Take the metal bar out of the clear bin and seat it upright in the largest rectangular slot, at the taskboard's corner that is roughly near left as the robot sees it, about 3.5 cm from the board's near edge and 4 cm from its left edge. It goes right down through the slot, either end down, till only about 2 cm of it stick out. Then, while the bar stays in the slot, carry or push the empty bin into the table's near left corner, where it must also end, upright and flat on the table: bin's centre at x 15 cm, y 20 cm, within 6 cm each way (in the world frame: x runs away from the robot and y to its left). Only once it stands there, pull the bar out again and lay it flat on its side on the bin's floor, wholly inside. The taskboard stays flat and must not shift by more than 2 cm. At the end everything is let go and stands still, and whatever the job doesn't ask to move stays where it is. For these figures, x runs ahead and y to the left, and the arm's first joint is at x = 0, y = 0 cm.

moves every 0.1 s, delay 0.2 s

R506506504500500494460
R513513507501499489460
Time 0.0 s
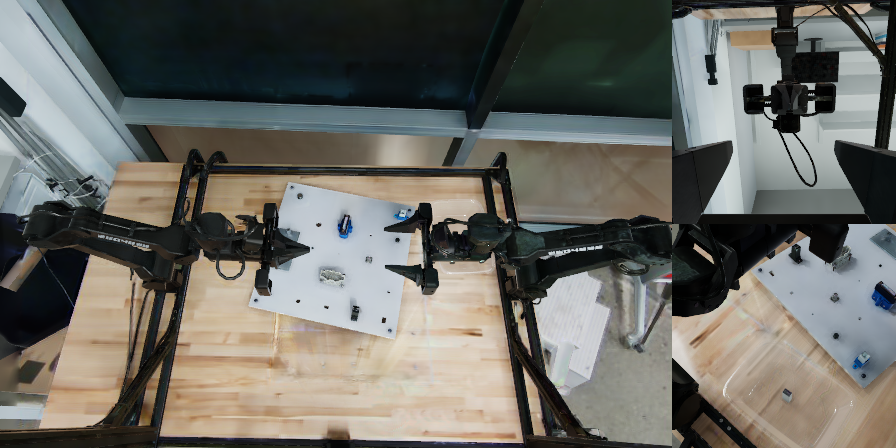C565 R524692327400506502497497400080

R518518511501499483470
R521521513501499481490
R522522513501499480500
R523522513501499480500
R523522513501499479500
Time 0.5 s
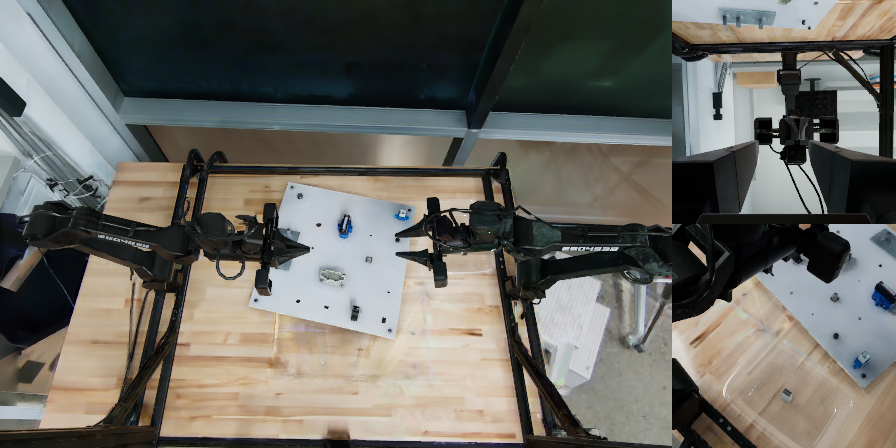C565 R532699331404529501498497400039

R523522513501498479500
R523523513501498479500
R523523513501499479500
R523524512501499479500
R524524514501499480500
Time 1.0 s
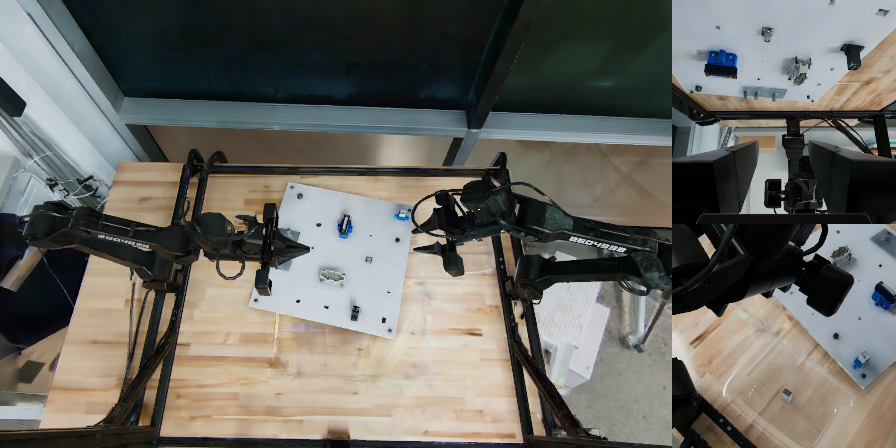C565 R544710338421561500500499400039

R524524514501498480500
R525525514501498479500
R525525513501499479500
R526525514501499480500
R516516510500499488500
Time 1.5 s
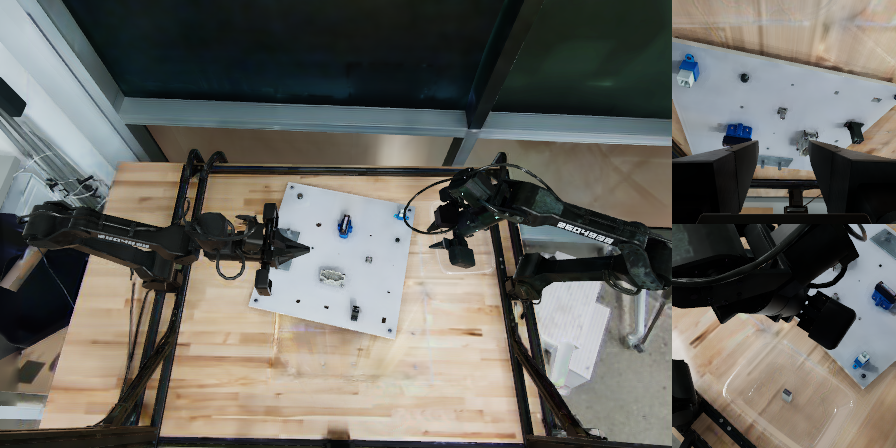C565 R556721344447584498502499400039

R515516509500499488500
R520521512501499484500
R518518510501500487500
R517518509501499488500
R518520510500499487500
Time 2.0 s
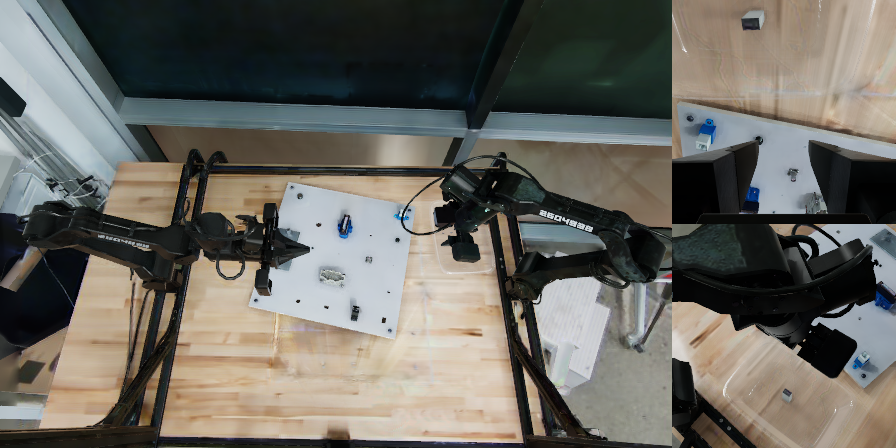C565 R566731350470595498504500400039

R519521511500499486500
R515516508500499489500
R512513506500500492500
R510511505501500494500
R509509504501500495500
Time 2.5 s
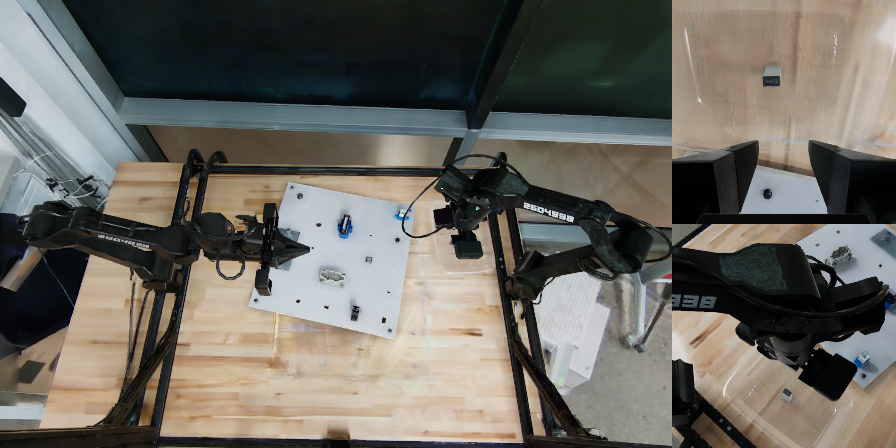C565 R574739354489599498505499400039

R507508504500500496500
R505506503500500496500
R505505502500500497500
R504505502500500497500
R505505502
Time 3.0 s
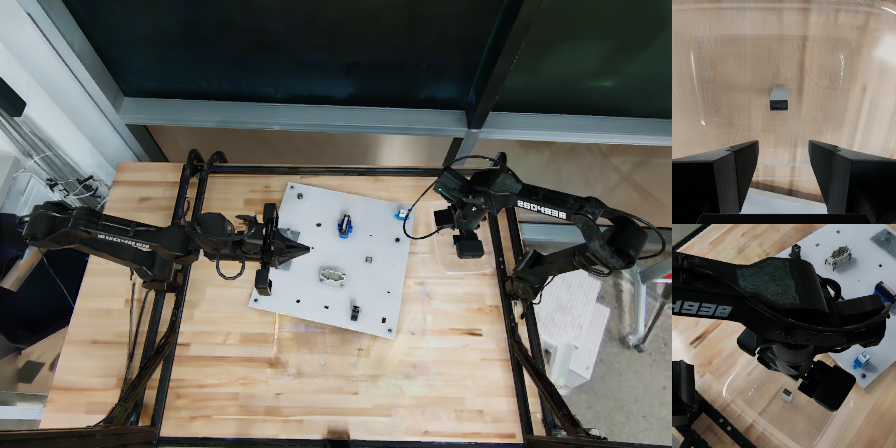C565 R578743356496600499505499400039

R504505502500499497500
R503504502
R501502501
hold
hold
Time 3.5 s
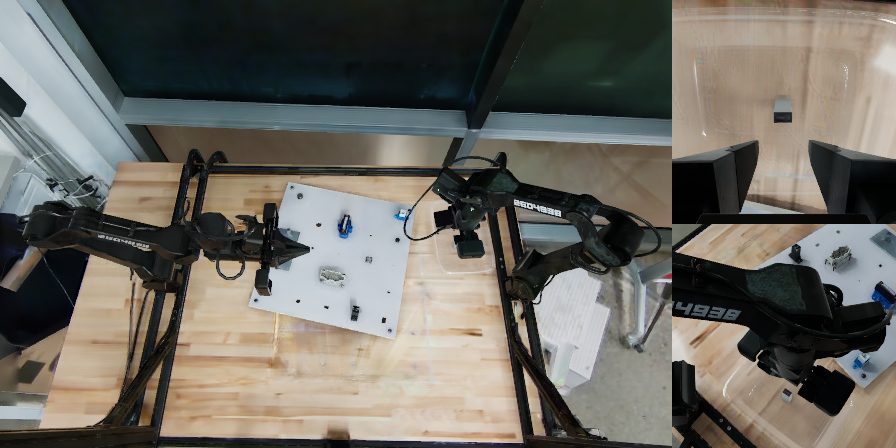C565 R579745357500600499506499400039

hold
R507506500
R511511500
R512512500500499499500
R506507501
R503506500
R501507500
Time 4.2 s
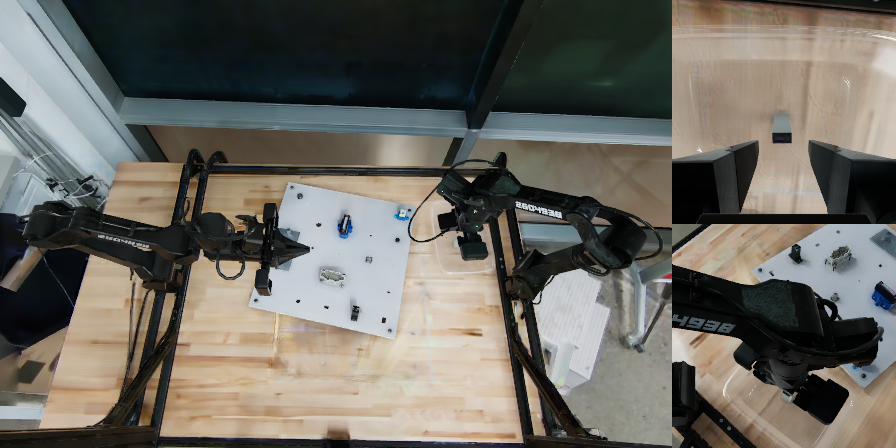C565 R583748356501600499506499400039

R501508500
R500507500
R500506500
R500506500
R501506500
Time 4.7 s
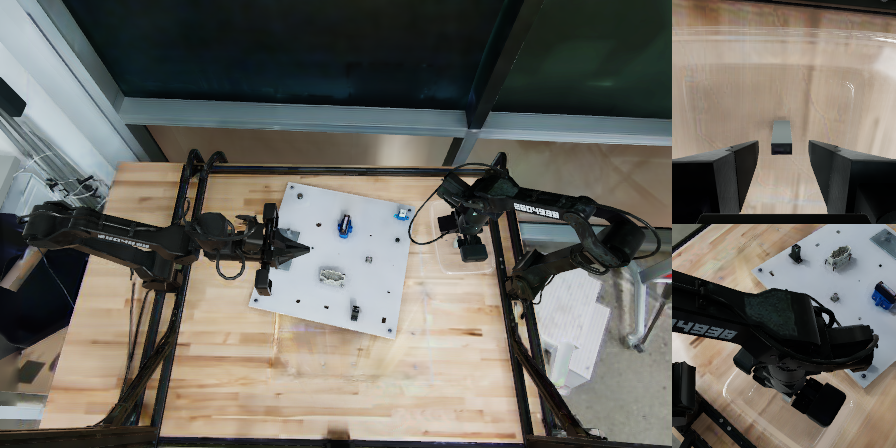C565 R583751356501600499507499400039

R501505500
R500502500
hold
hold
hold
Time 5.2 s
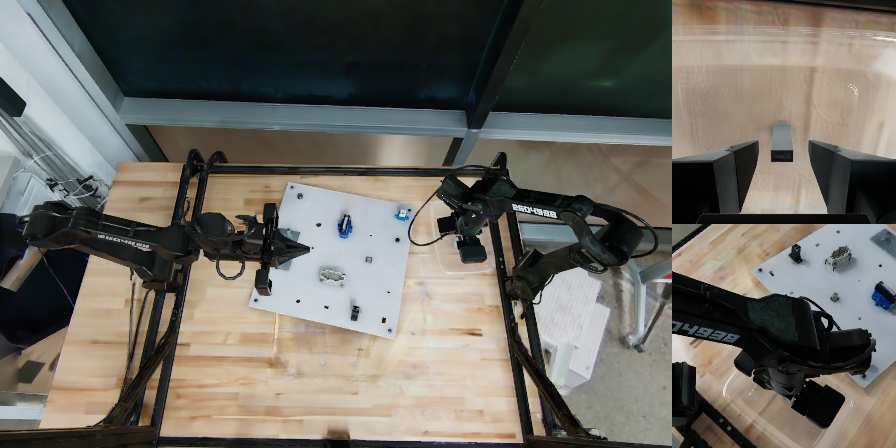C565 R583753357501600499507499400039

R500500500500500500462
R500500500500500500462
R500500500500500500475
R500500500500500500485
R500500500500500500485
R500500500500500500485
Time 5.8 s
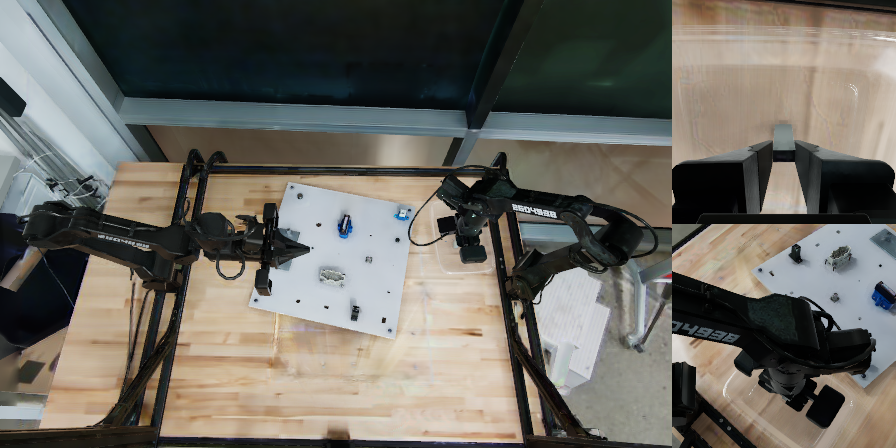C565 R583753357501600499507499400016

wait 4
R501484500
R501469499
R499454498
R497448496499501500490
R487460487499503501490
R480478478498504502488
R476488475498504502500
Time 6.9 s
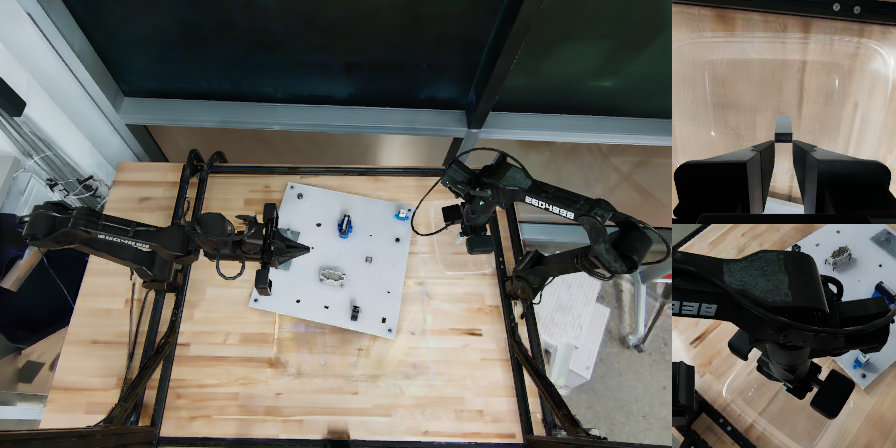C565 R582736356501600499506499400006

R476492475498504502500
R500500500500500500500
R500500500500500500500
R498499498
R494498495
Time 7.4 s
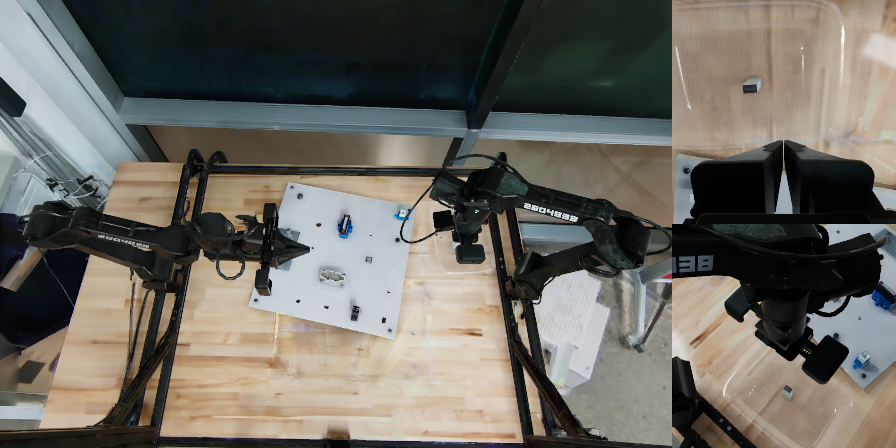C565 R575731348499600497502497400000

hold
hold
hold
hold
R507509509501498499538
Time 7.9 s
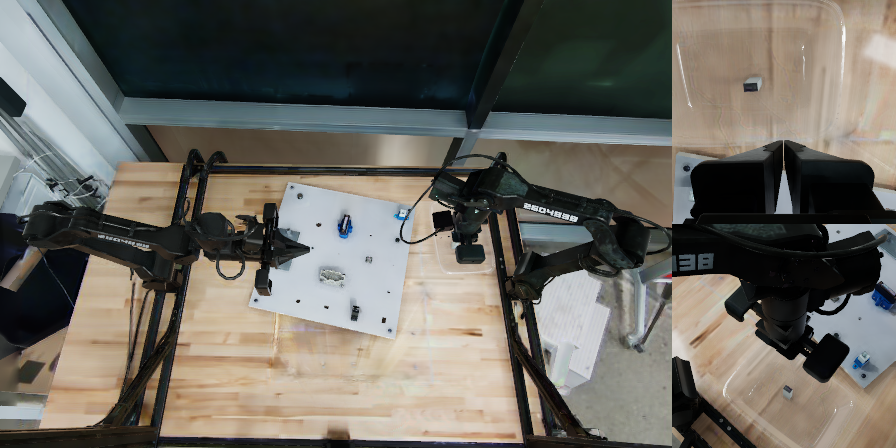C565 R574731347498600497501497400000

R515519517502497499538
R514518515501497499529
R511521512501498499510
R509524511501498499500
R509526511
R507520509501499499500
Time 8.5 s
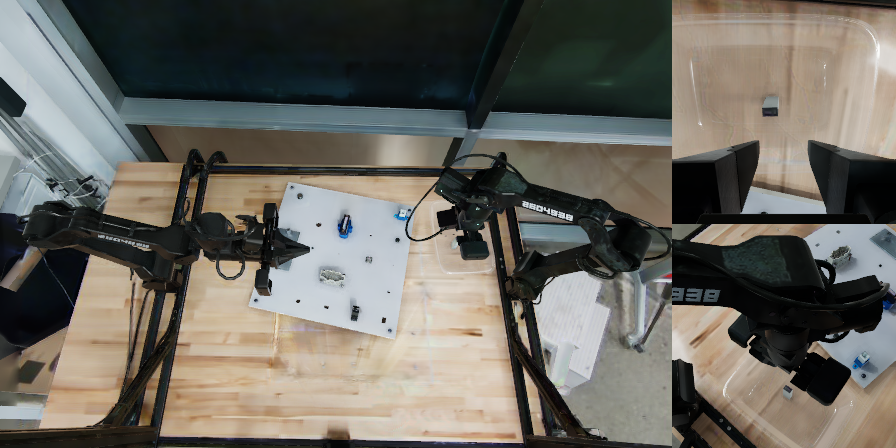C565 R580739353500600498505498400037

R505512505
R502510502
R500511500
R500512500
R500510500
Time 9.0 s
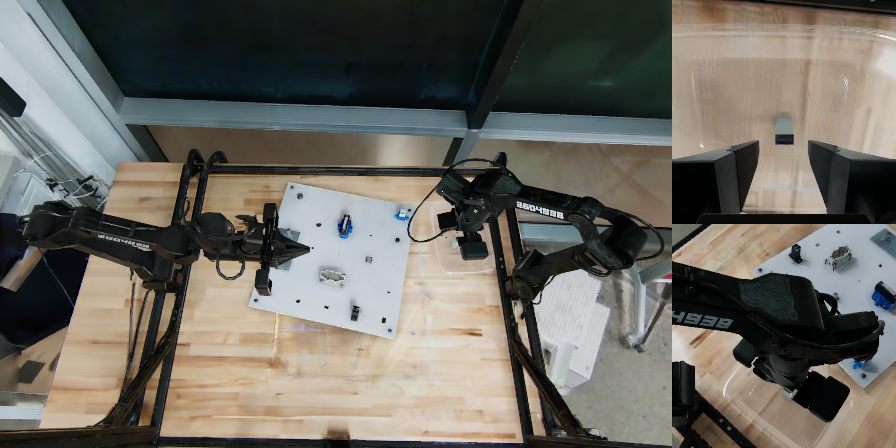C565 R582747356501600500506499400038

R501508500
R501507500
R500506500
R500506500
R500506500
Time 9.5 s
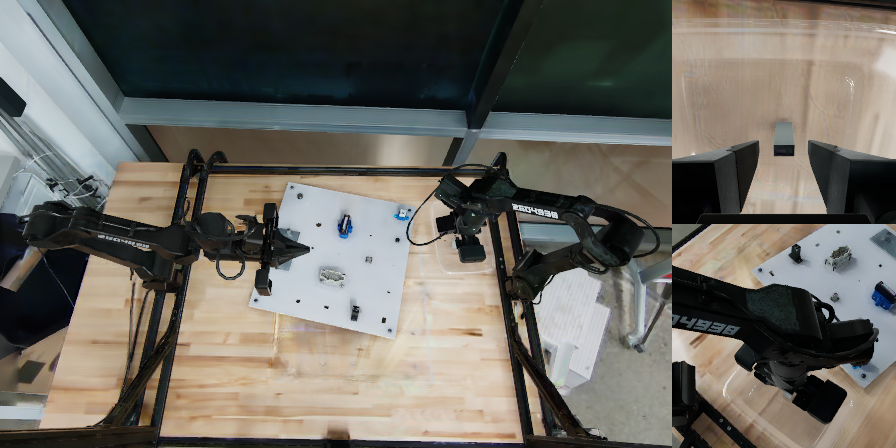C565 R582751356501600499506499400038

R500505500
R501502500
R501500499
hold
hold
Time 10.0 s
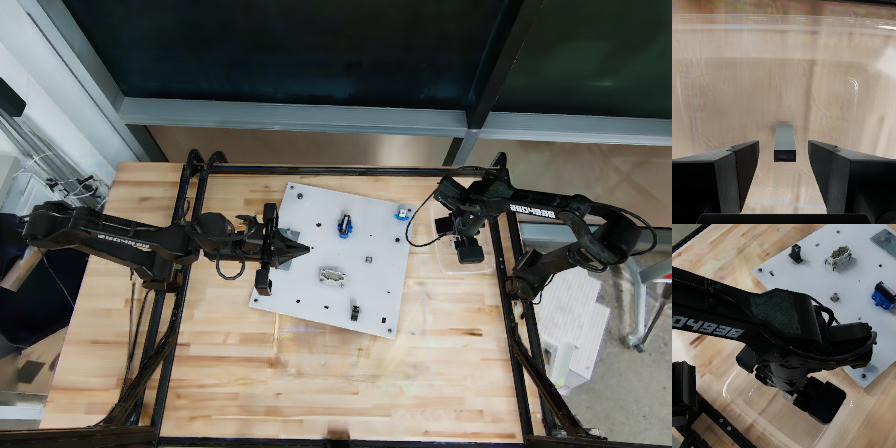C565 R582753356501600499506499400038

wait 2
R500501500500500500462
R500501500500500500462
R500500500500500500475
R499500500500500500486
R499500501500500500485
R500500500500500500485
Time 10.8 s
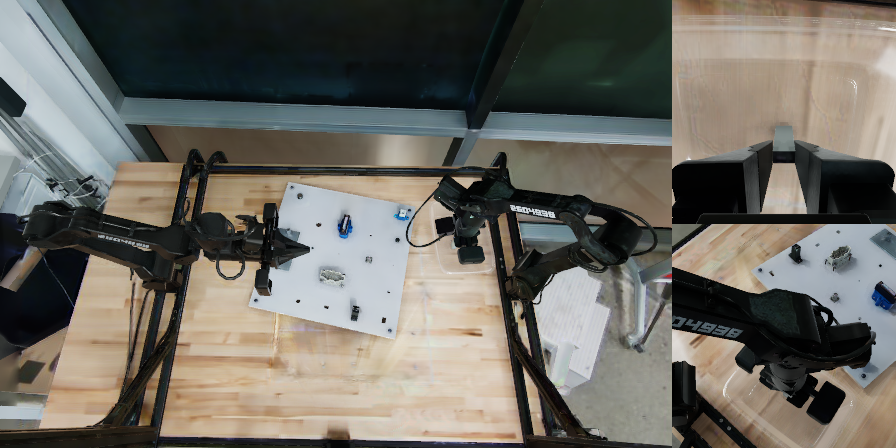C565 R582753356501600499507499400016

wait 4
R500484500
R501469500
R499455498
R498449496
R488461487499502501490
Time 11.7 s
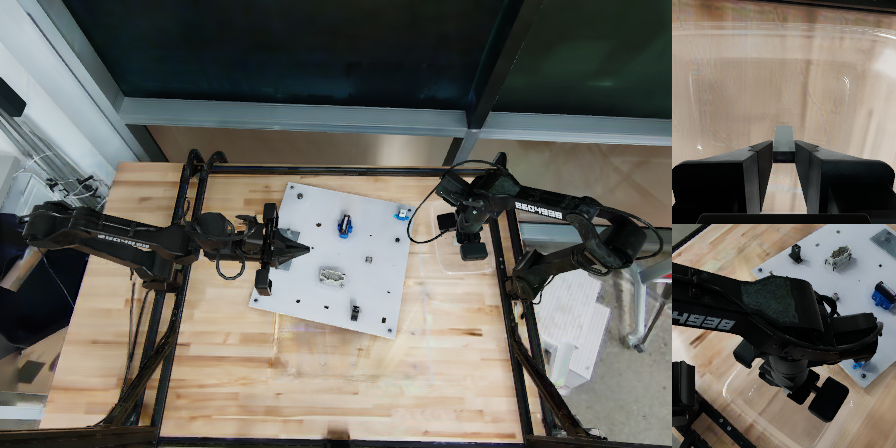C565 R582745356501600499507499400016

R481478478498504502490
R477487475498504503490
R477492475498504502490
R475496474498504502490
R475499473498505502490
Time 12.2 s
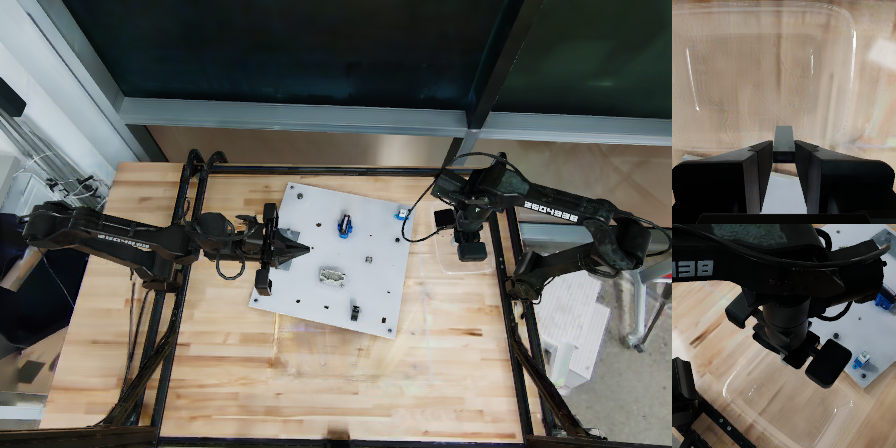C565 R574731348499600498502498400016

R484499484499503502490
R484500484499503502490
R479500478498503502490
R474500472498504502490
R484500483498503501490
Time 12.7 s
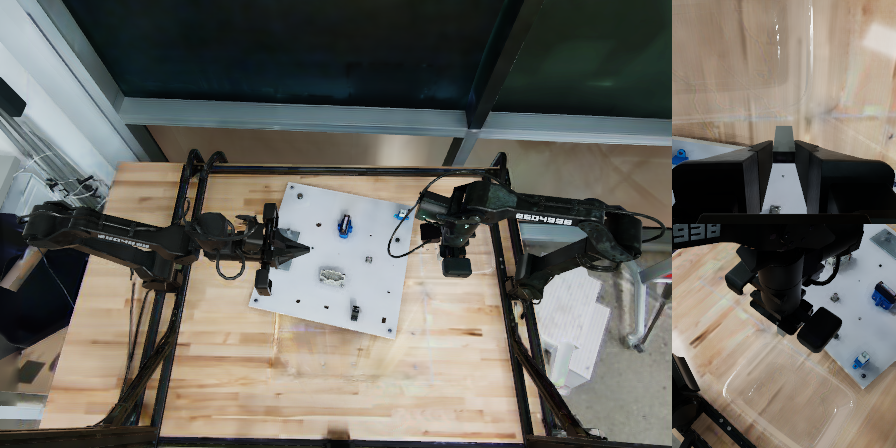C565 R564731338496600496497496400016

R484501484498503502490
R478502479498504502490
R473502472498504502490
R484501483499503501490
R484503484499503502490
